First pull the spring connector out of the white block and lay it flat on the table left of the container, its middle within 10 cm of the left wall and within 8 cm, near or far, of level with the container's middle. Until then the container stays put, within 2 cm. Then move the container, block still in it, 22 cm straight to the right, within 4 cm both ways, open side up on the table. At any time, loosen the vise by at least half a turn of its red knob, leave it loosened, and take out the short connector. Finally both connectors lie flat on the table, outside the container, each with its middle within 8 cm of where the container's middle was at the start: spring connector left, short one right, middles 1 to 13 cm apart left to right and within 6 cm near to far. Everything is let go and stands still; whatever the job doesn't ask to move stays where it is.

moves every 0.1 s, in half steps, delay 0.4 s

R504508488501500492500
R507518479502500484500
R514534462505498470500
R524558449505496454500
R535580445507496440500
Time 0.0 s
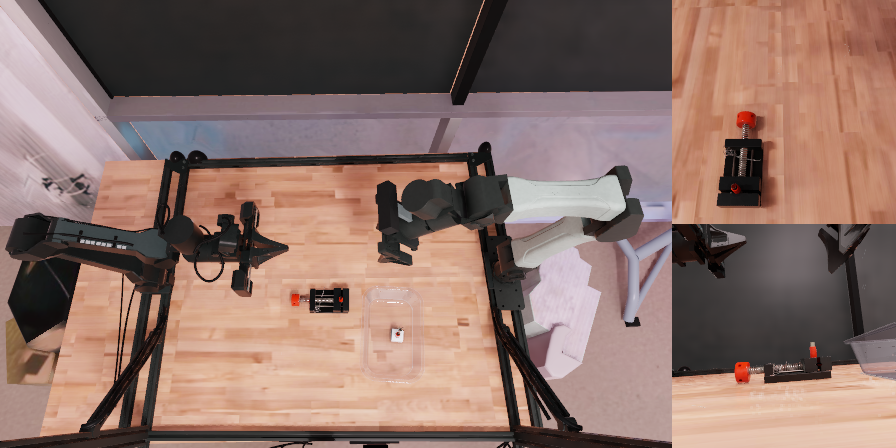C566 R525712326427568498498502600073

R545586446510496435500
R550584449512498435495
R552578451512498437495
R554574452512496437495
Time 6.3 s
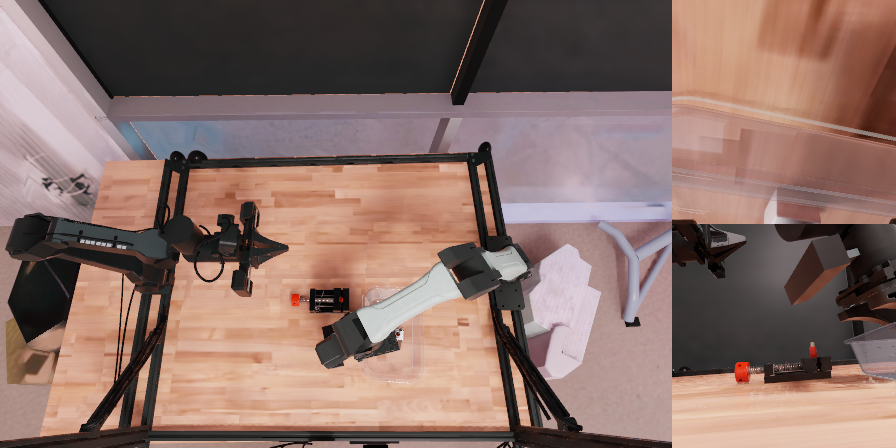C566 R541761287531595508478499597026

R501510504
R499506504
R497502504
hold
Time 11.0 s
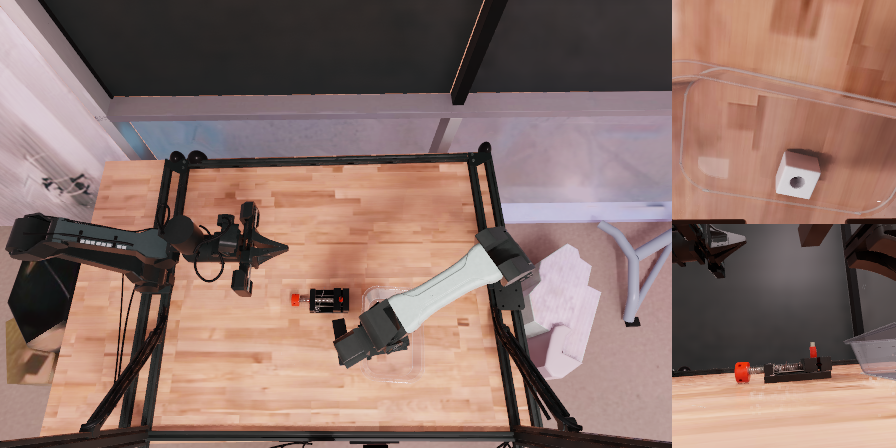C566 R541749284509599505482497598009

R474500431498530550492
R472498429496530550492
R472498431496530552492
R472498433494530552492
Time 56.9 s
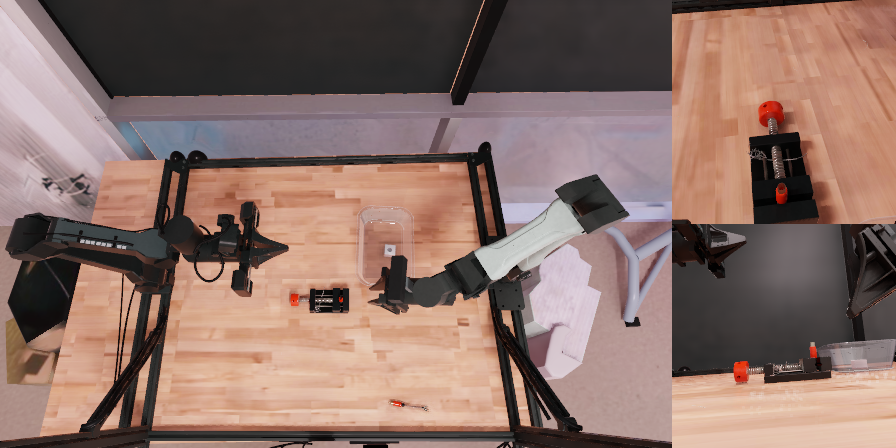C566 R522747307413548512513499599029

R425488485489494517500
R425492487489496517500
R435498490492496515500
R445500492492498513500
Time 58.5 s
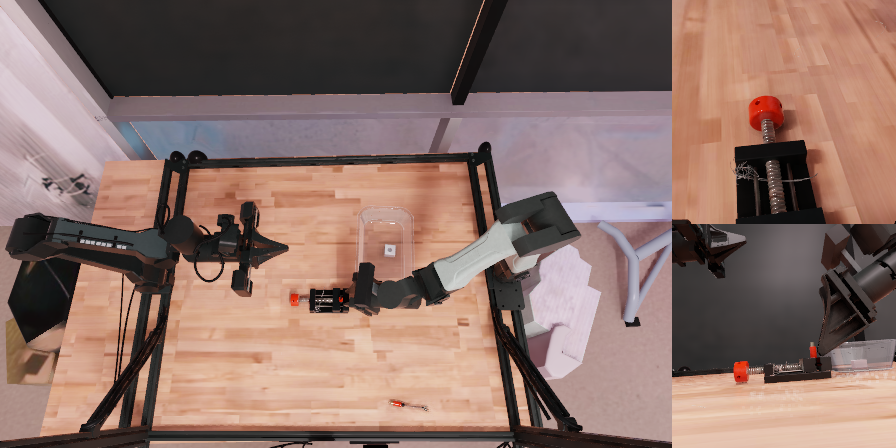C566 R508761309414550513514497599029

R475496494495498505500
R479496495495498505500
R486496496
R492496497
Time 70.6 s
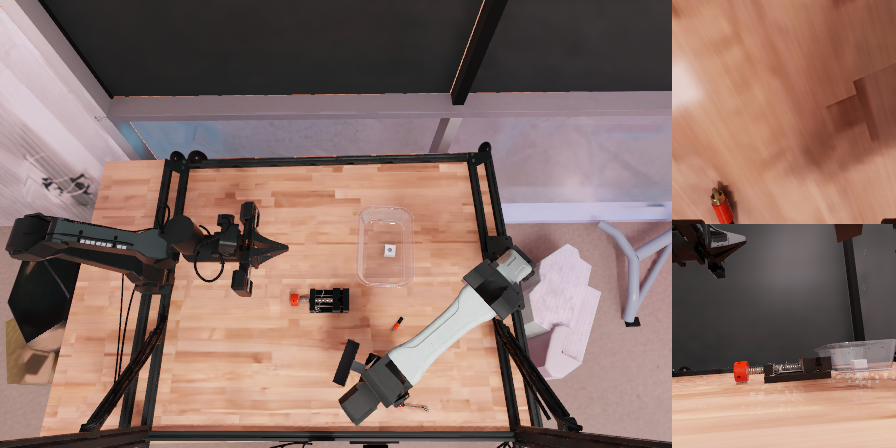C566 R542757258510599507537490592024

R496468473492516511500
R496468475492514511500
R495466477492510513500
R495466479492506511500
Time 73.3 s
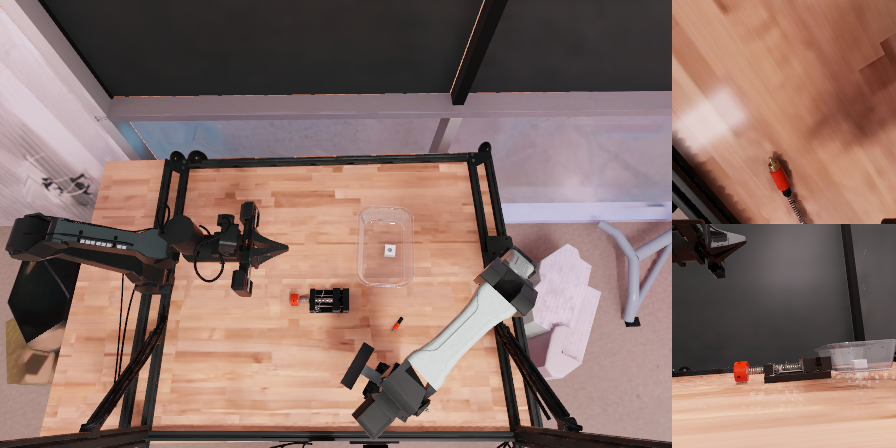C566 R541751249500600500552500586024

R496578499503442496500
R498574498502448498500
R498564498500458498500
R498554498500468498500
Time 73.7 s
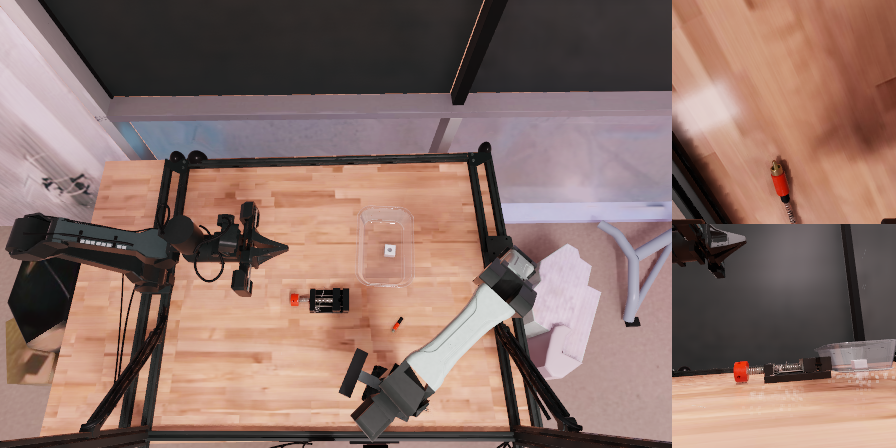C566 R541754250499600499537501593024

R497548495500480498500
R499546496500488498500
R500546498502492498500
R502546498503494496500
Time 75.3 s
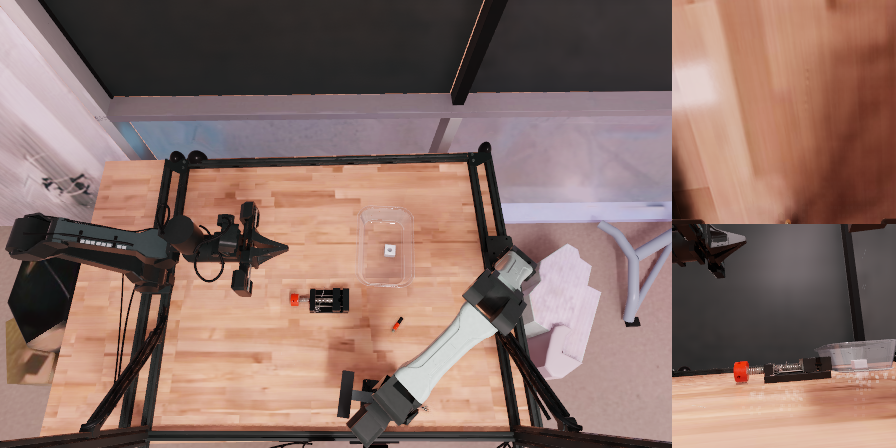C566 R540768249499600500512501599024

R500500498500498500476
R500500498500498500476
R502500502500500498488
R502500502500500498492
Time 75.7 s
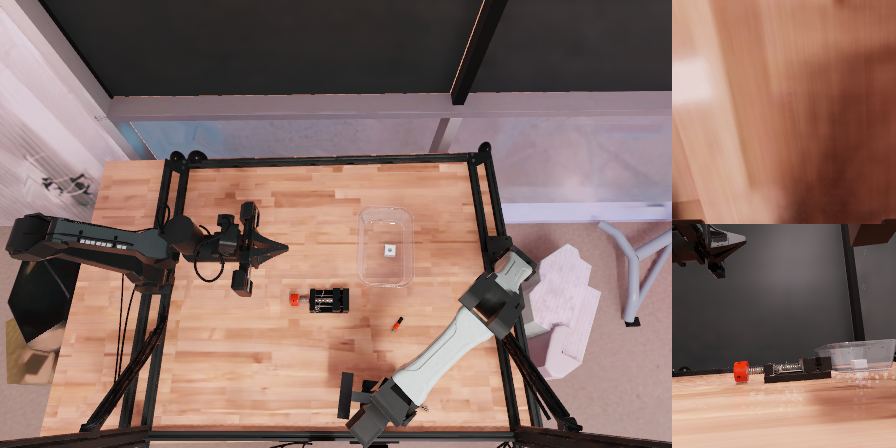C566 R540771249500600501511499599024

R502500502500500498492
R502500502500500498492
R502484502
R502468502
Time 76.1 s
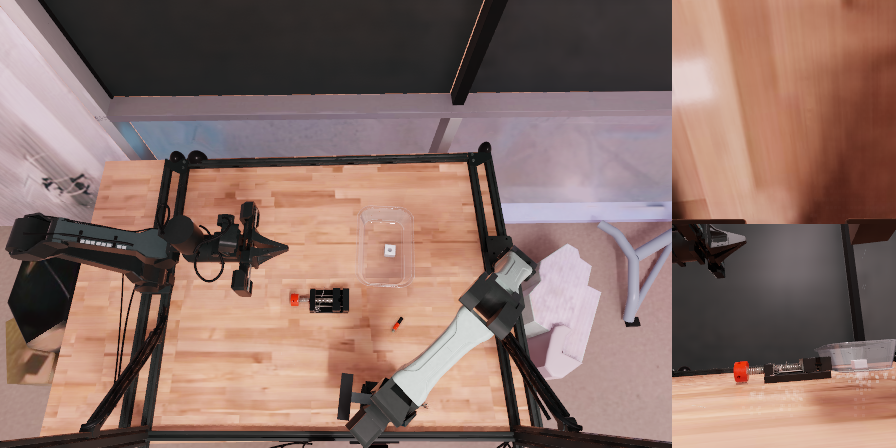C566 R540771249500600500510500599009

R502460502
R500452500
R496460497
R498466498
R496472497
R496472497
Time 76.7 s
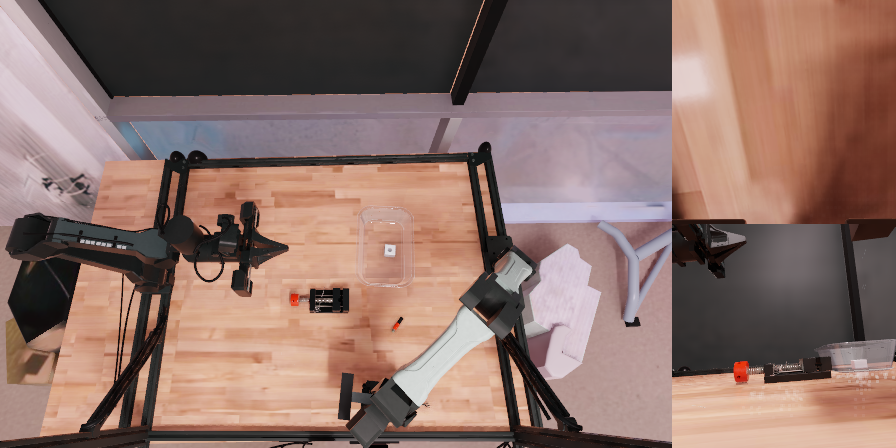C566 R541769249501600501510499600009

R495472495
R495474495
R495474493
R495478495
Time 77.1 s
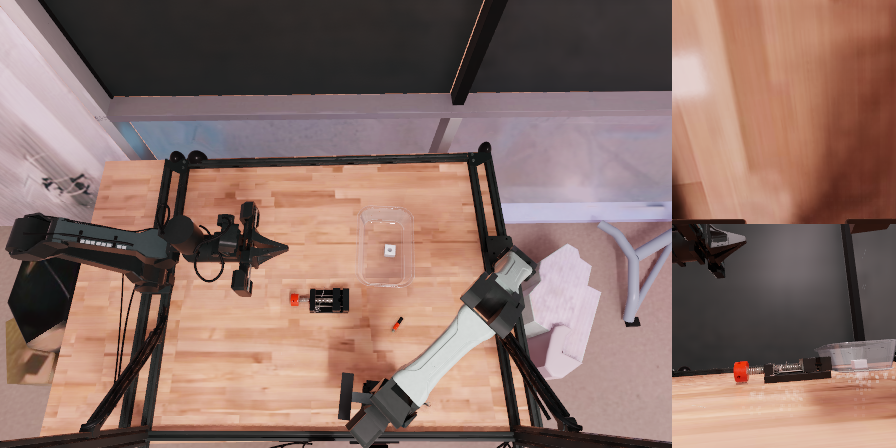C566 R541768250502600502510498600009

R497480495
R496484497
R498486498
R498486498
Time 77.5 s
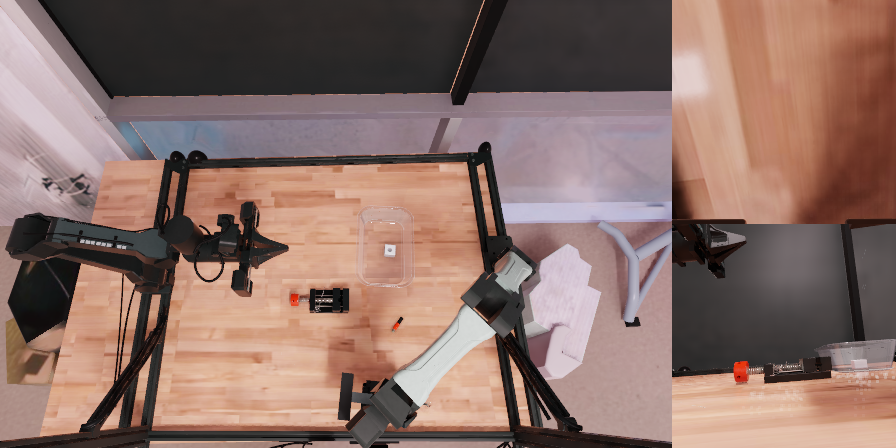C566 R541767250502600502510498600009

R498488498
R498490498
hold
hold
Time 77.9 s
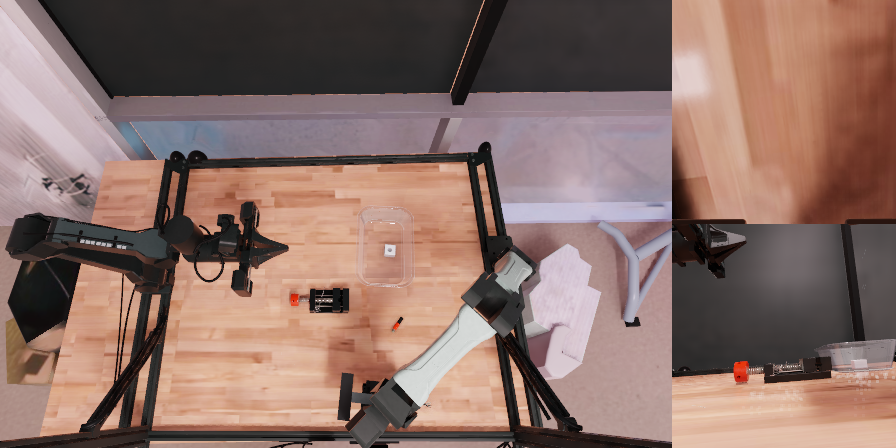C566 R541766250502600501510498600009

R500506500
R500504500
R500504500
R500504500
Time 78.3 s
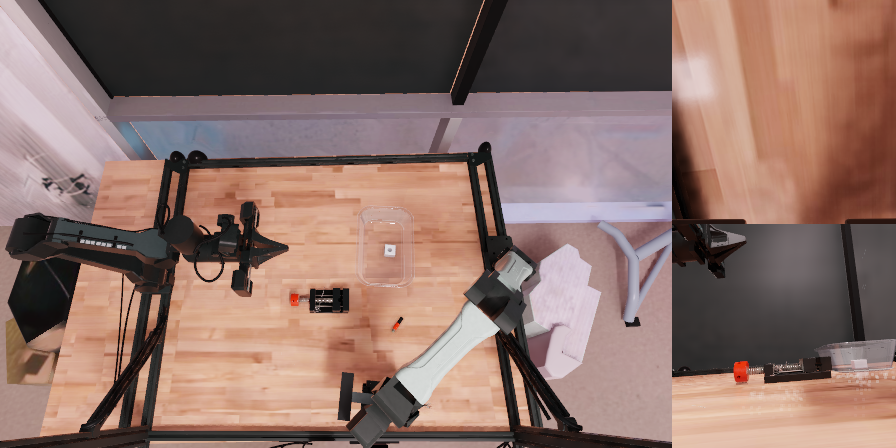C566 R540764249500600500510500600009

R500504500
R500504500
R500504500
R500504500
R499504518
R497506534502496500492
R495506558
R488504579
R479500586
R475498585495496507492
R476500579495494507492
R479504572495494507492
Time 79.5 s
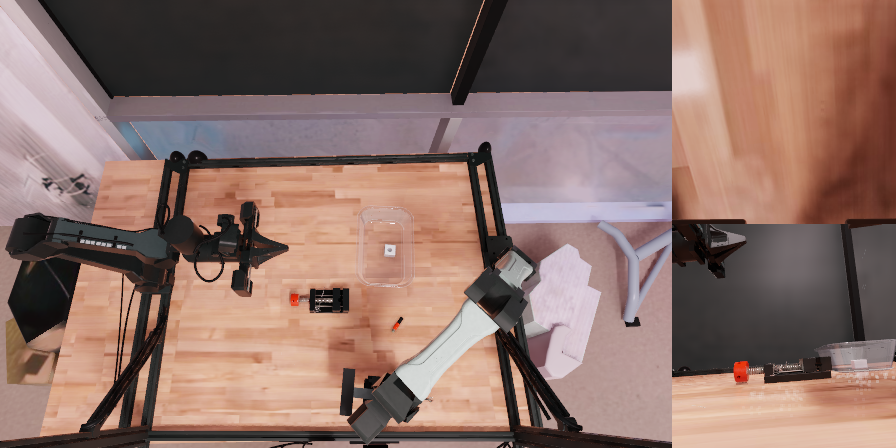C566 R542765254503600502508497600009

R482504550495494507492
R485508544495494505492
R486508538497496506492
R488508539497496506492
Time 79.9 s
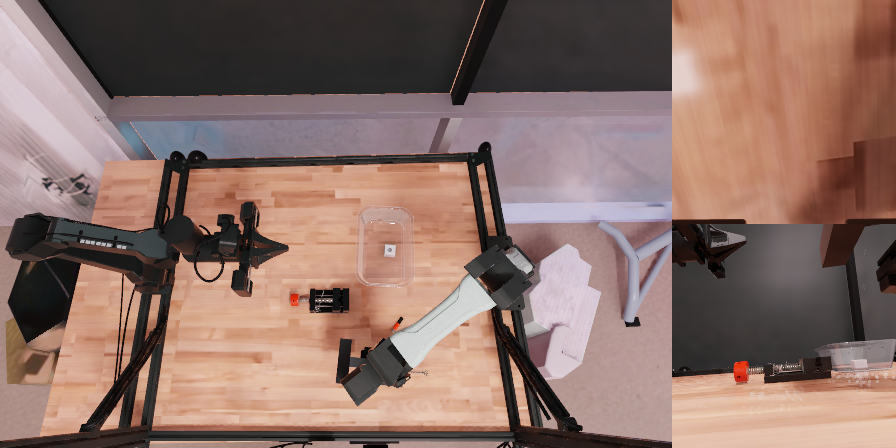C566 R540765268503600502510497599009

R489508533497498506492
R490512523497498506492
R492516515497498506492
R494520511
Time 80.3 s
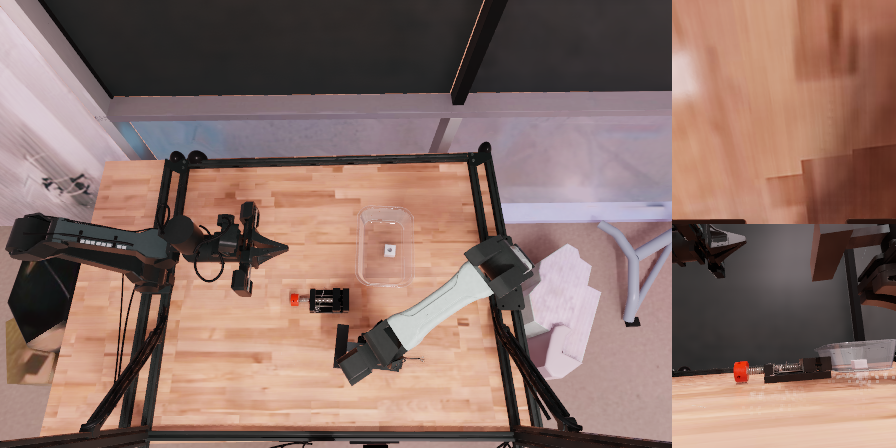C566 R539765275503600502509498600009

R494522513
R492522511
R493524509497500504492
R495520507
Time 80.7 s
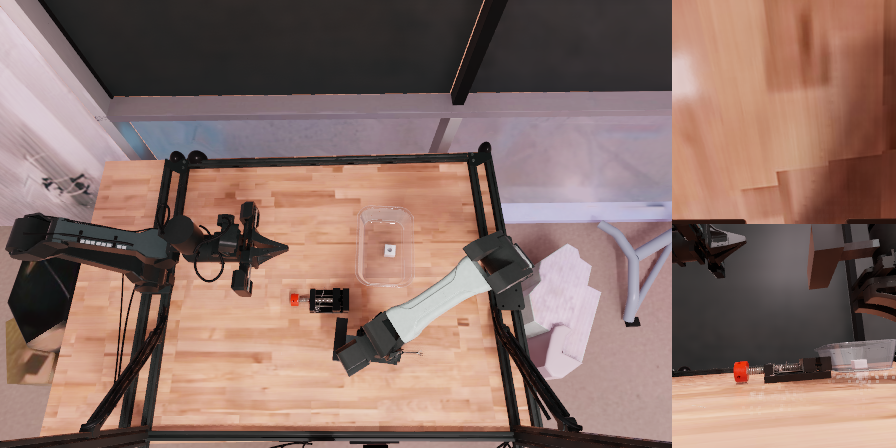C566 R538767278502600501509499600009

R497518508
R499516508
R499514508
R498514510
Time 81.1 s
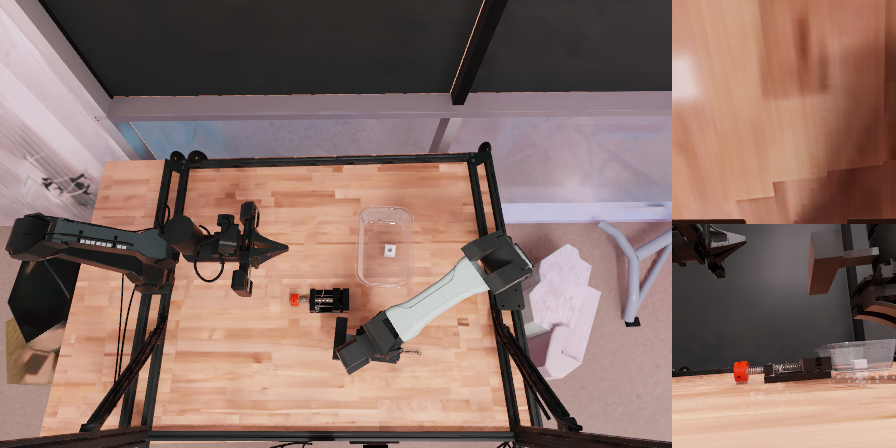C566 R538769279501600501509499600009

R499510508
R497506506
hold
hold
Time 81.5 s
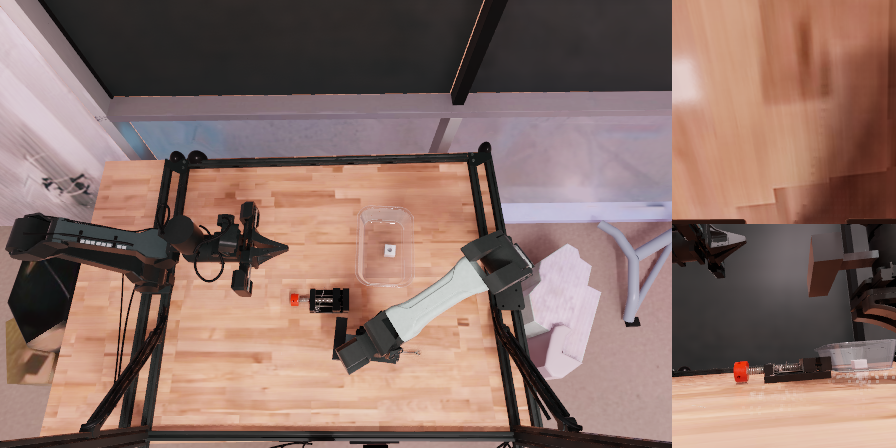C566 R538770279501600500509500600009

hold
hold
hold
R502502500502502498518
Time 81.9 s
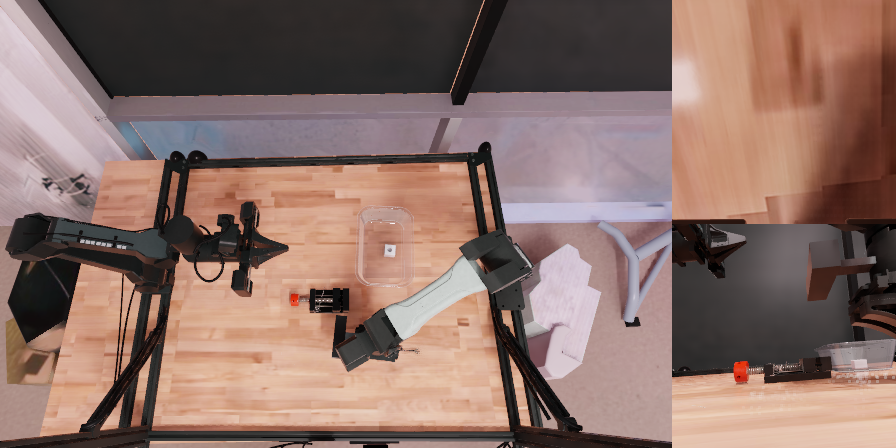C566 R537770280500600500509500600009

R504502501502502498518
R502500500500502498517
hold
hold
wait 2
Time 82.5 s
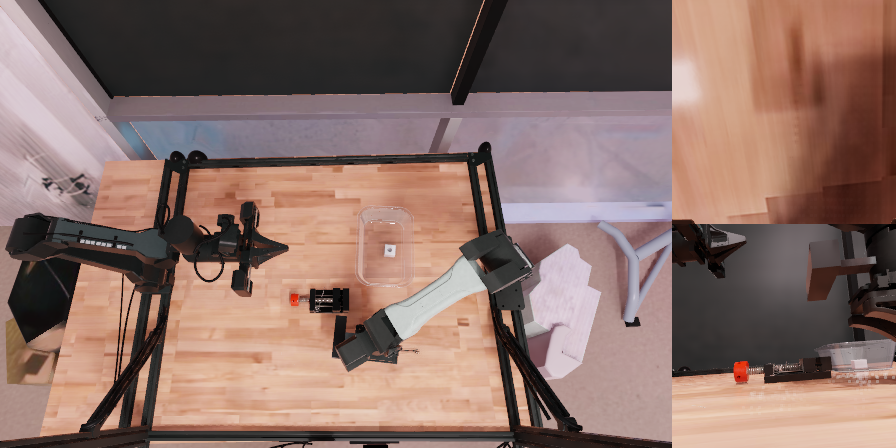C566 R537770280500600500509500600028

hold
R502484500
R502468500
R506442503
R506420503
R511402508
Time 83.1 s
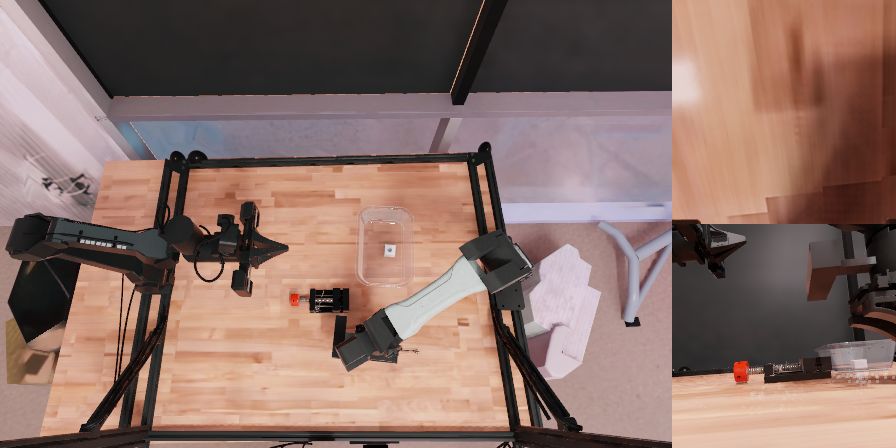C566 R537770280500600500509500600026

R518392513497500508500
R520404513497500508500
R518422513
R513450508
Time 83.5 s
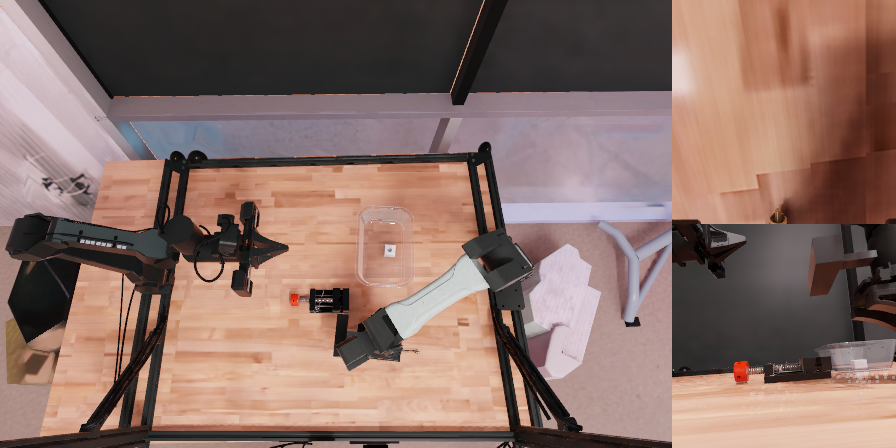C566 R539766281503600502509498600026

R505470505
R500476502
R496478499
R494478497
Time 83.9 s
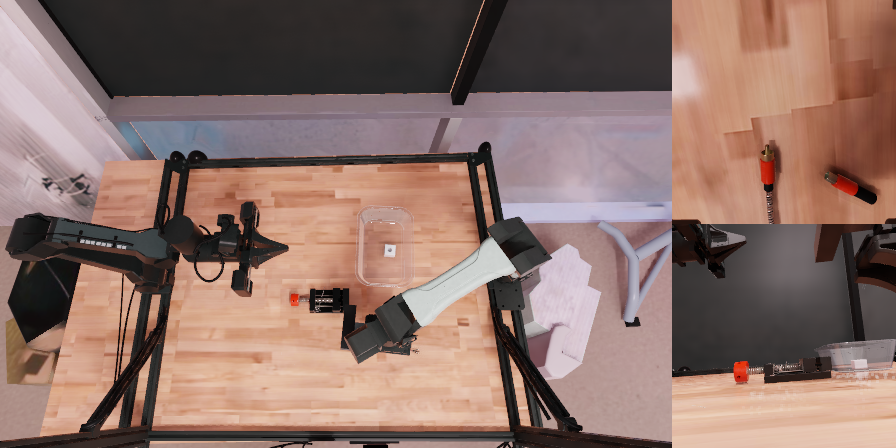C566 R542754283501600501509499600026

R494478497
R492478497
R492482497
R494490497
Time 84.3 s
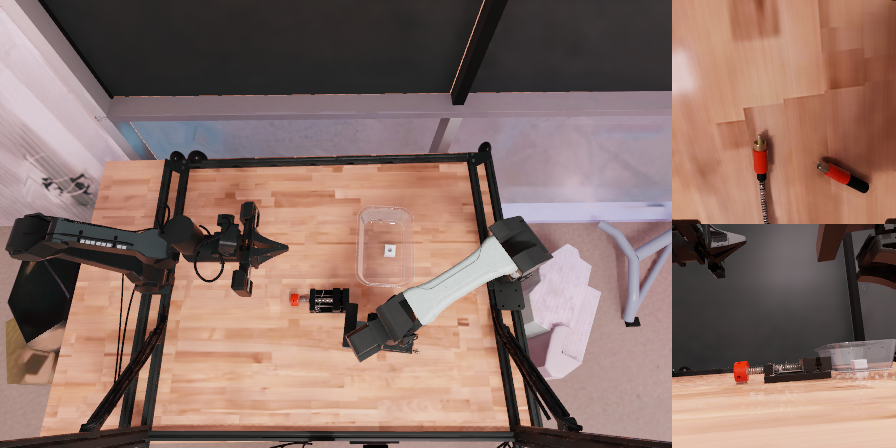C566 R543754283503600501509498600026

hold
hold
hold
hold
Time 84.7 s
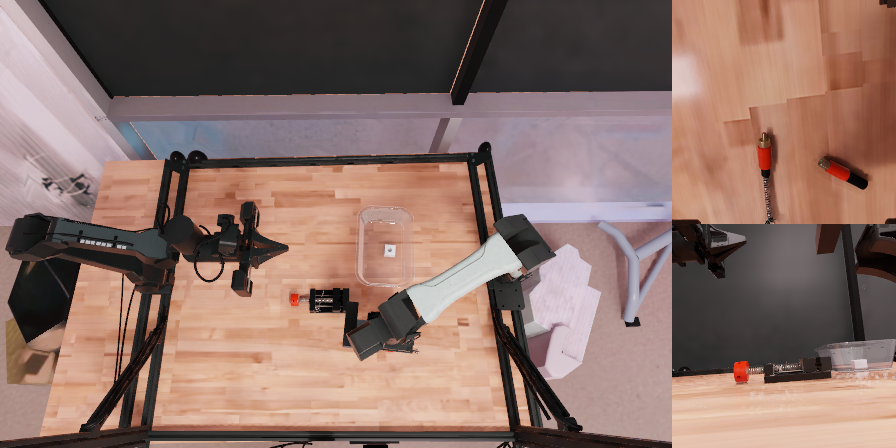C566 R543751283500600500509500600026

hold
hold
hold
hold
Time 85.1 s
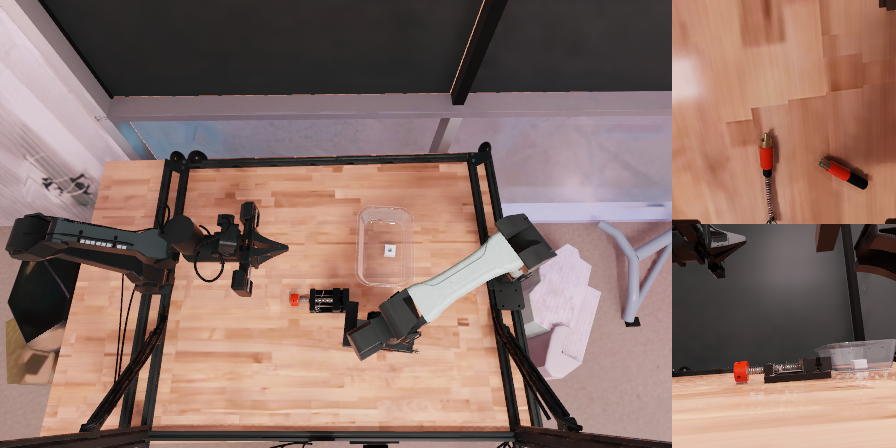C566 R542751283500600500509500600026

hold
hold
hold
hold
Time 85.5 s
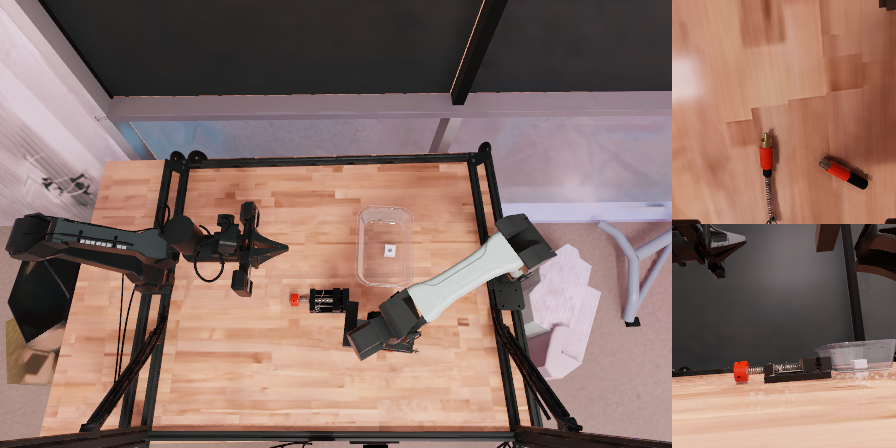C566 R542751283500600500509500600026

hold
hold
hold
hold
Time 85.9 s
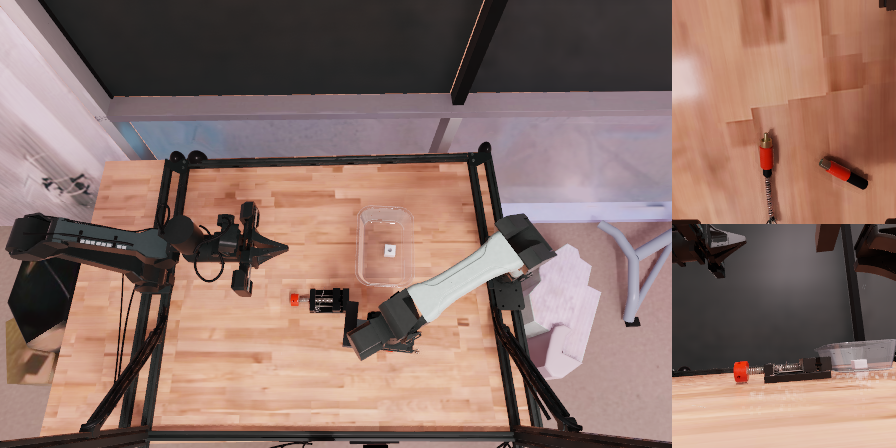C566 R542751283500600500509500600026

done
